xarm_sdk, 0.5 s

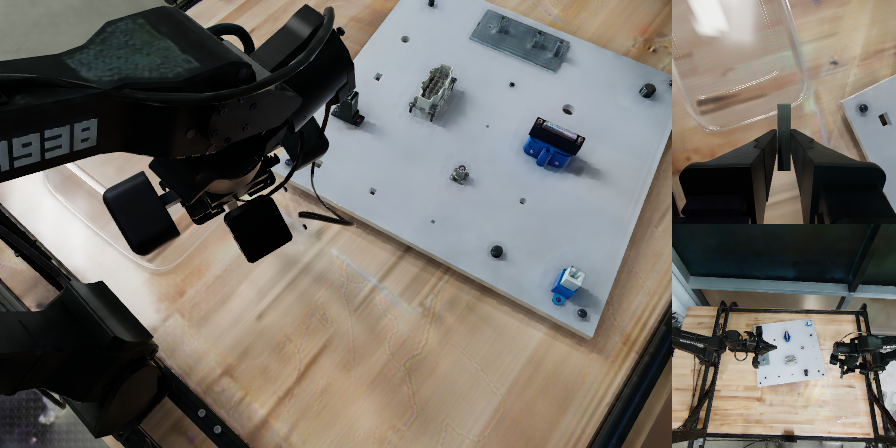R 191 60 96, 14 38 -91, 96 -28 3, 10. Camera 53 -202 551, 35 29 -89, 65 -76 1
arm.set_servo_cartesian([190.8, 59.7, 96.5, 178.2, -24.0, 74.5])
arm.set_gripper_position(104)

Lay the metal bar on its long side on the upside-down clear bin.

arm.set_servo_cartesian([176.1, 133.2, 102.9, 178.6, -24.8, 86.3])
arm.set_gripper_position(5)
